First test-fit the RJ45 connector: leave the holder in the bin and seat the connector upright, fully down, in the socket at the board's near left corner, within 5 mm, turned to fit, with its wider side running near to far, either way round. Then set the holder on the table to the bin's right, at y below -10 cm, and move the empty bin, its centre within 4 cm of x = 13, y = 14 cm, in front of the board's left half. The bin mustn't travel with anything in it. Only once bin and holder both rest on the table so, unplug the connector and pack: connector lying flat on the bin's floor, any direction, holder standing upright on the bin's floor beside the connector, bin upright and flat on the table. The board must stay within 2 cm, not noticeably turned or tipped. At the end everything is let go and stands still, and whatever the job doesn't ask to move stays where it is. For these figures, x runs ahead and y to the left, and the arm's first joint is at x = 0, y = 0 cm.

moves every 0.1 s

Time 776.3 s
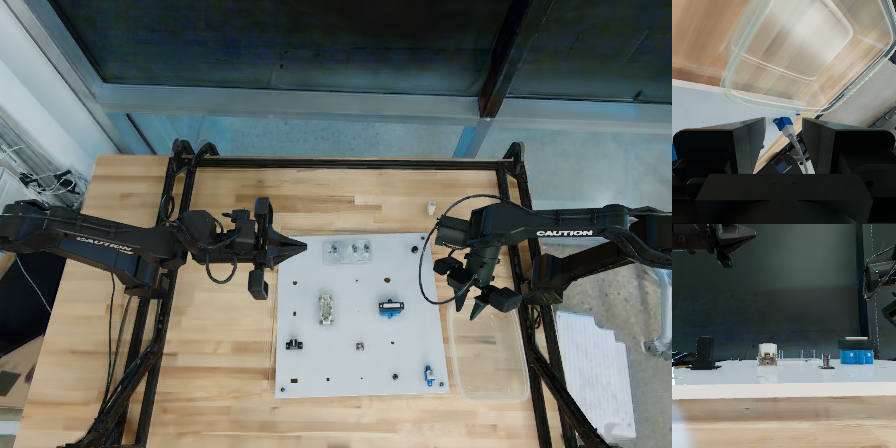C565 R569739305487573433563453437032

R487498485492488513500
R487499485492487513500
R488500484492487514500
R487501484492487514500
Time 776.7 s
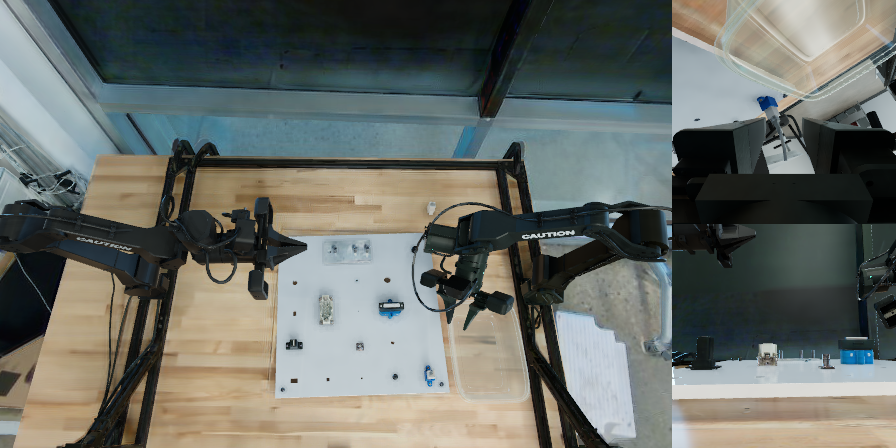C565 R563738299487562423580461455032

R487502484492487513500
R487502484492487513500
R487503484492488513500
R487503483492488513500
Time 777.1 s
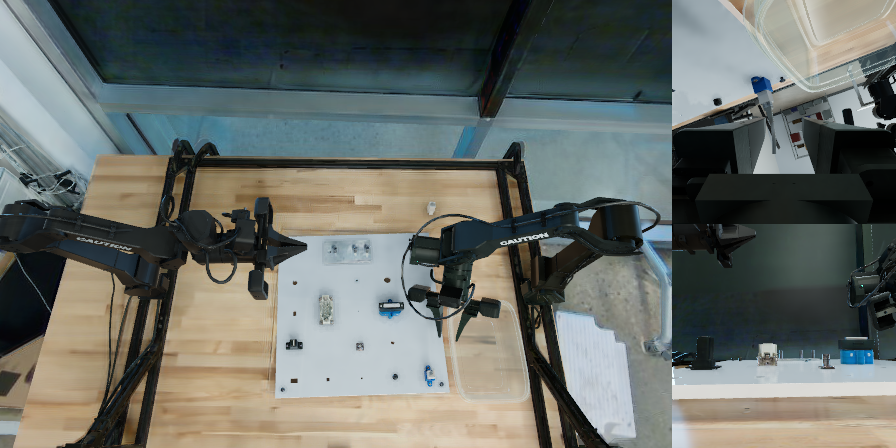C565 R558740292490551414592472474032

R487502483492487513500
R488502484493488513500
R493501491496493508500
R494501492496494507500
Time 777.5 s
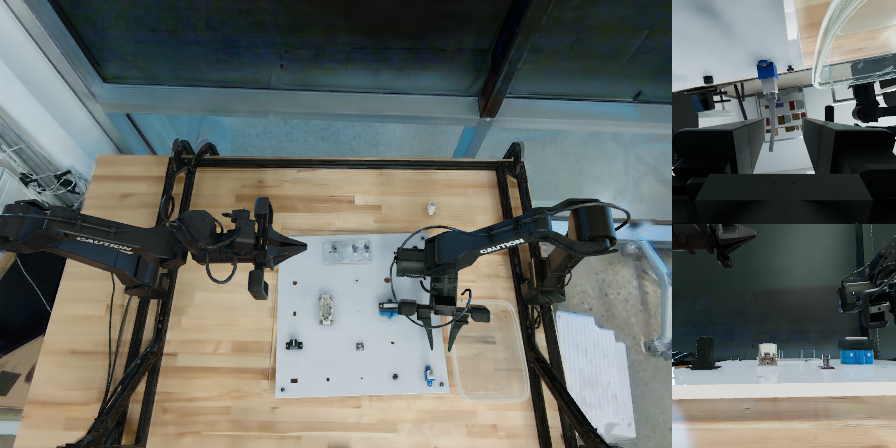C565 R554740287496542409598485488032

R493501492496493507500
R494501491496493507500
R494501493497495505500
R497501496498497502500
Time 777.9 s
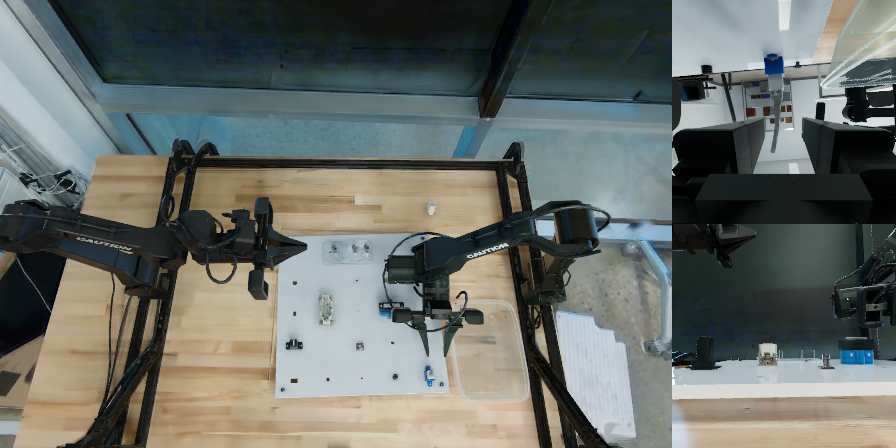C565 R551741284500537407600493497032

R497501497498497502500
R497501497498497503500
R497501496498497504500
R497500495498496504500
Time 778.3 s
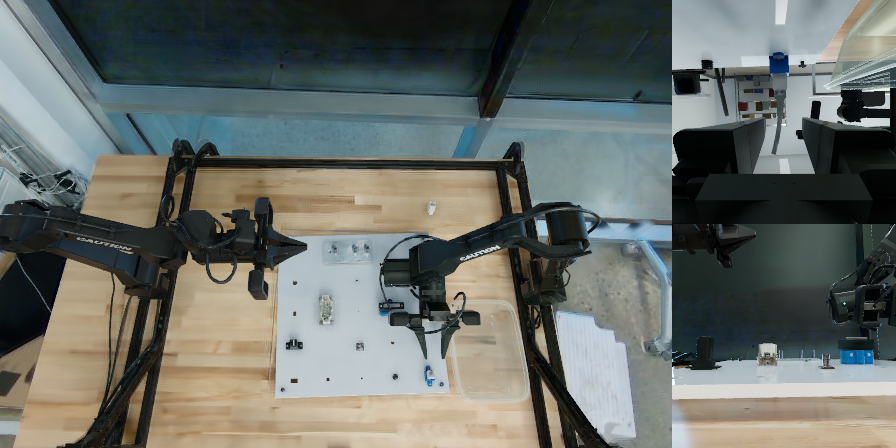C565 R550741283502535406600497501032

R497501496498497503500
R498500498499498502500
hold
hold
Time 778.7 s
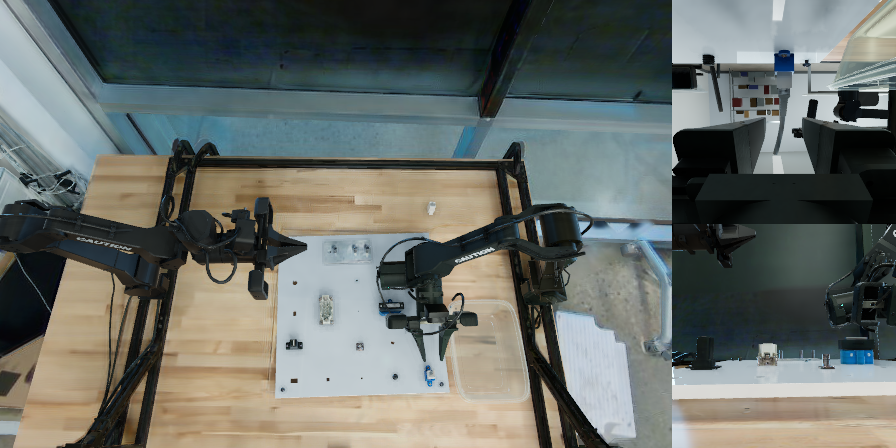C565 R549741282504534406600499504032

hold
hold
R500502494
R500504489
R500503491
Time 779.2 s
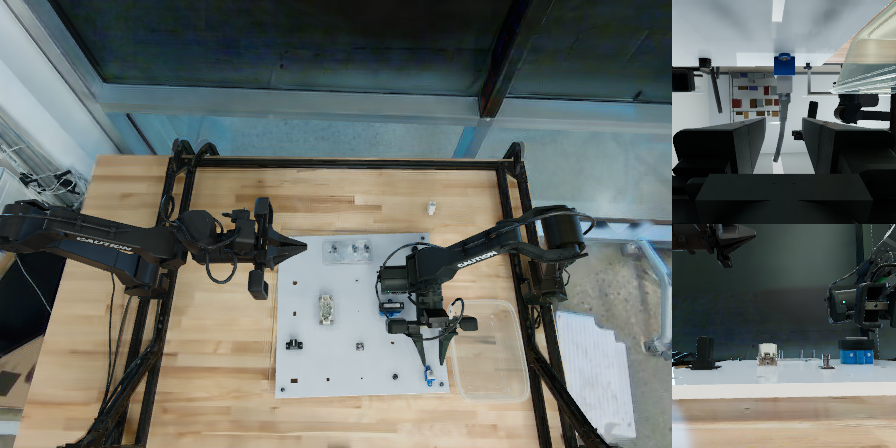C565 R549742279504534406600499504032

R501502493
R501502493
R500502492
R500501494
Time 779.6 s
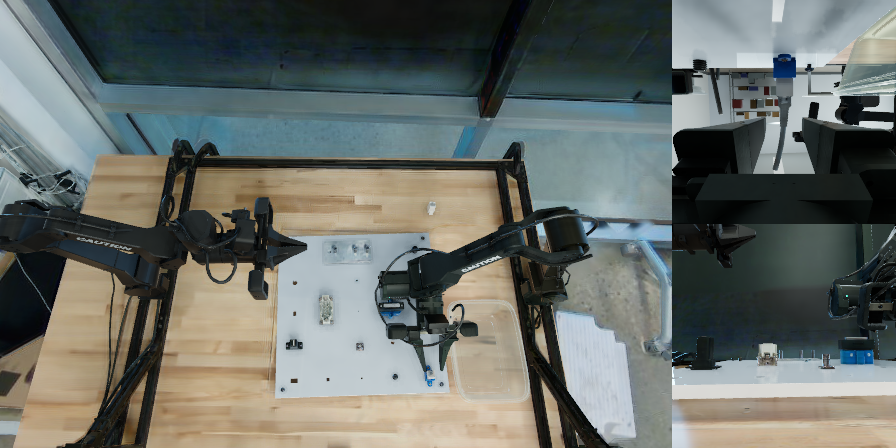C565 R549743277504534406600499503032

R501502495
R501502495
R500502494499500501500
R500501495
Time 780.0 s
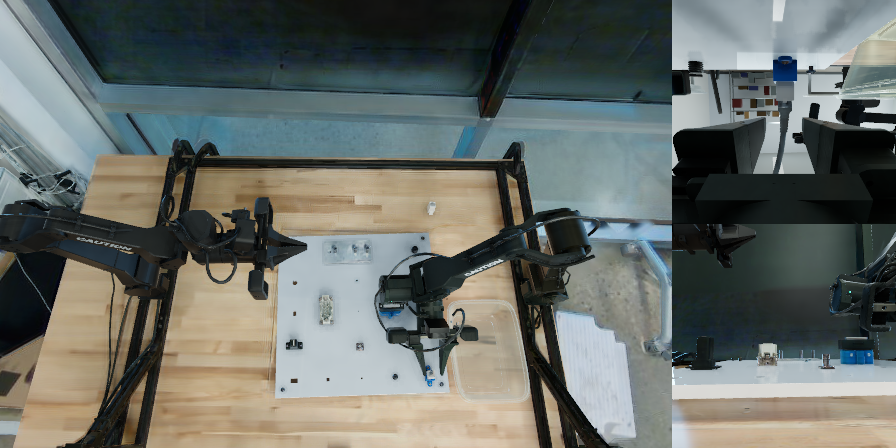C565 R549744275503534406600500503032

R501500497500500500468
R501500499500500500468
R500500500500500500480
R500500500500500500493
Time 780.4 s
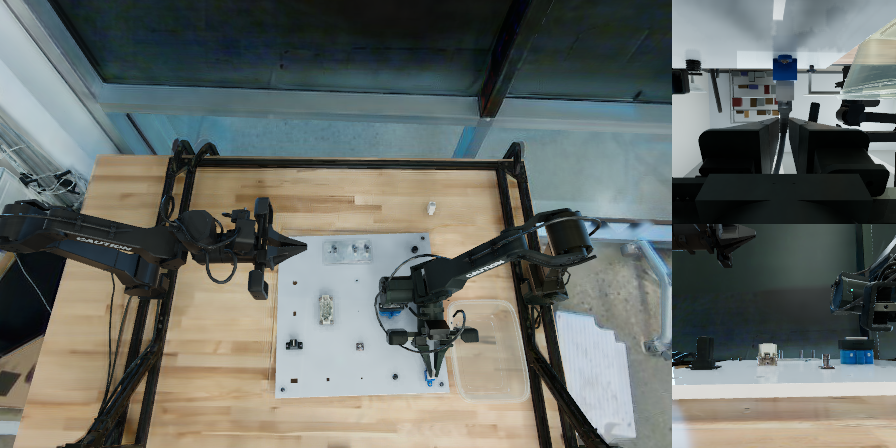C565 R550744274503533406600500503008

R500500500500500500493
R500500500500500500493
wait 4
R500491500
R500482500
R504482502506500501493
R509488504513500500493
